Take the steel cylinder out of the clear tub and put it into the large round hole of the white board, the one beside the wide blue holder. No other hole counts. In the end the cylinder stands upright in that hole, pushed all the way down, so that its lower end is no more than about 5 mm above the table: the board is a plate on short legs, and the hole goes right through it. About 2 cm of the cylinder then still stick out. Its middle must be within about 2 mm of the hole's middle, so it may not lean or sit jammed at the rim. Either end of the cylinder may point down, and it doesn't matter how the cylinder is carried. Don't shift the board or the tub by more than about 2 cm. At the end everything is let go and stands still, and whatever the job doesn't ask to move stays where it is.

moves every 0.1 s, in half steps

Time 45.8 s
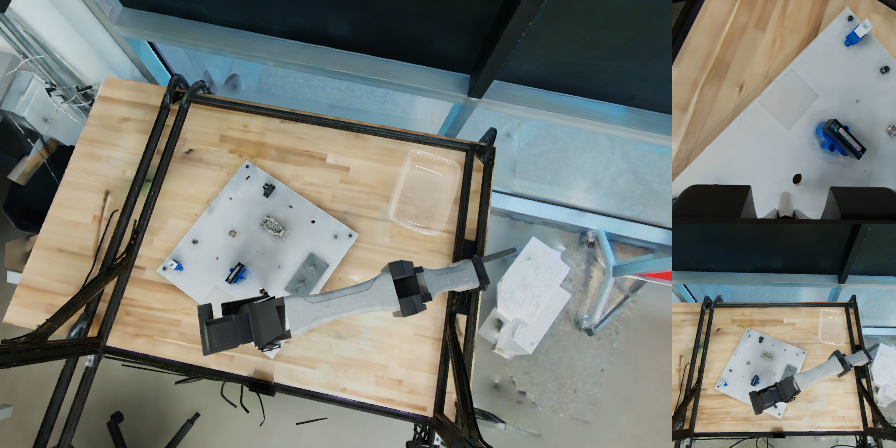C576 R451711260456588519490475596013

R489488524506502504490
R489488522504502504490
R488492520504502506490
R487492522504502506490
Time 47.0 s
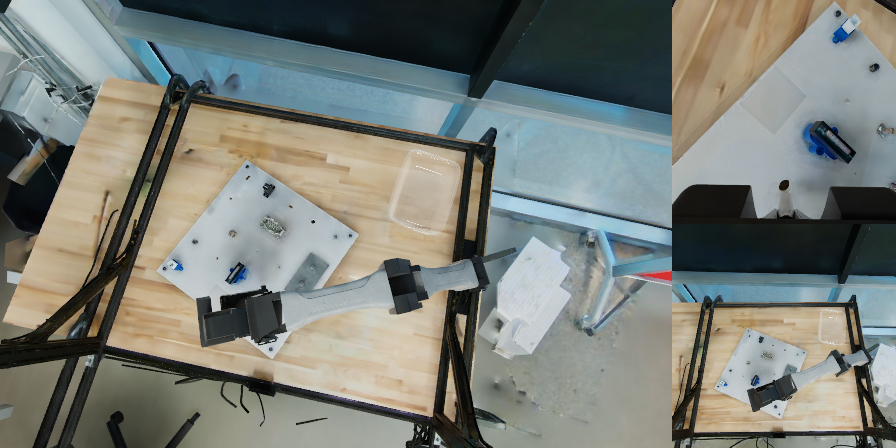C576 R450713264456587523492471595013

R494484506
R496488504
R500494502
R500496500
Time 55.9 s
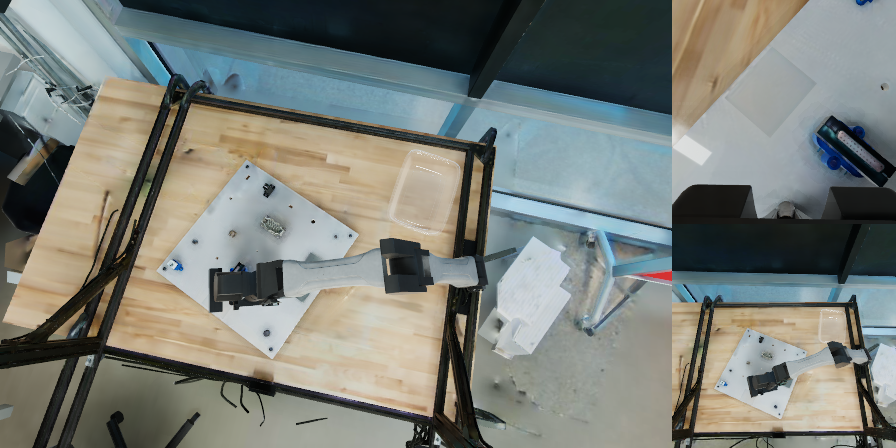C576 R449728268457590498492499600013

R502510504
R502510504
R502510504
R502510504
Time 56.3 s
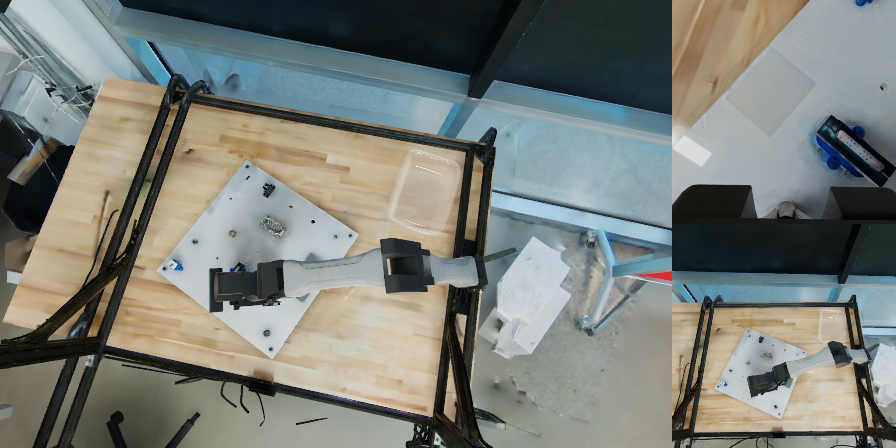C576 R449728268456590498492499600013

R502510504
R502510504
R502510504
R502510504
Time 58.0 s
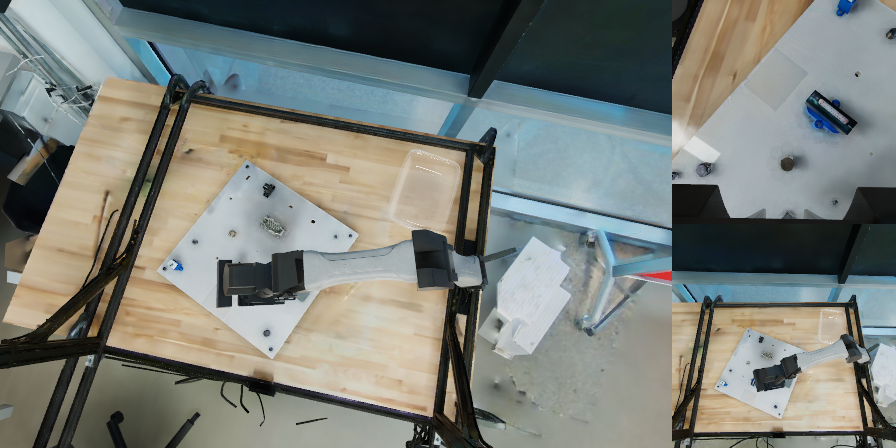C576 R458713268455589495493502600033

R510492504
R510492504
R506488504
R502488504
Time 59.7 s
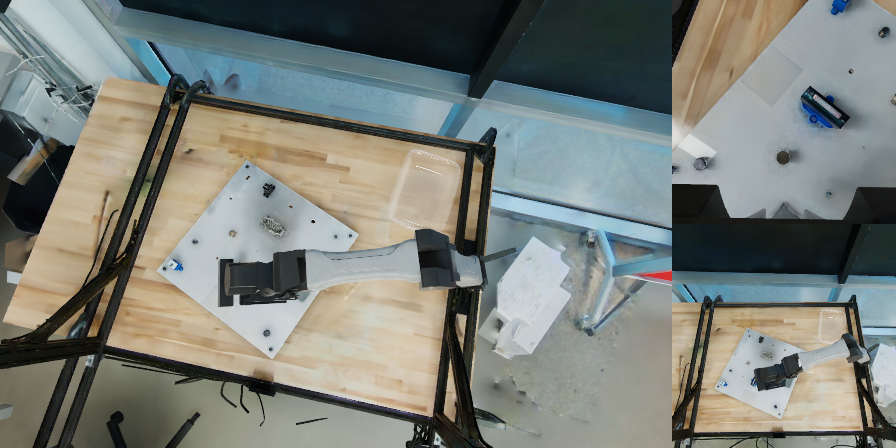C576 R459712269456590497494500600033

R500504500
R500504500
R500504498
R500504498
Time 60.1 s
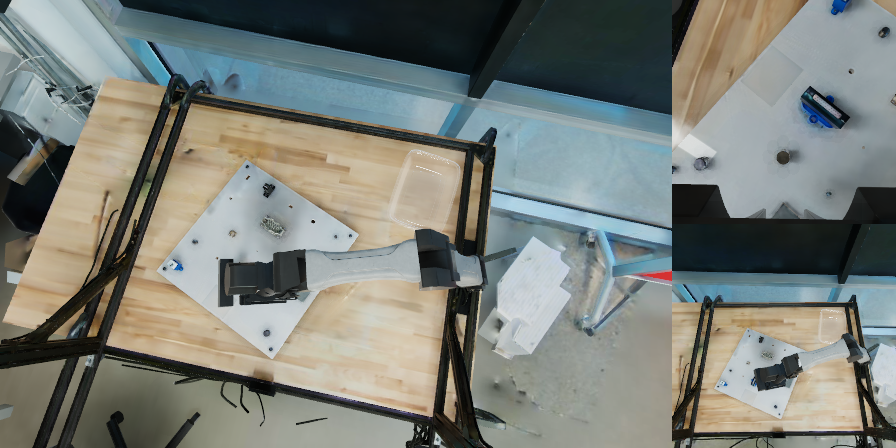C576 R459712269456590497494500600033

R500504500
R500504500
R500504500
R500504498
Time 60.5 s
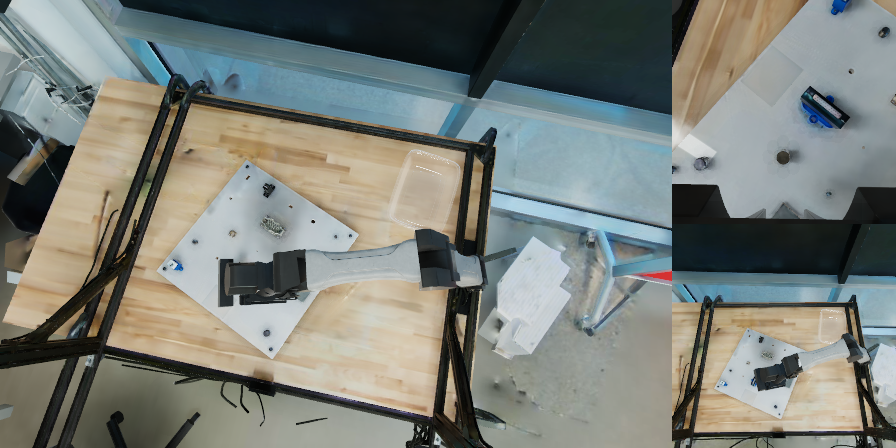C576 R459712269456590497494500600033

R500504500
R500504500
R500504500
R500504500
R500504500
R500504500
done
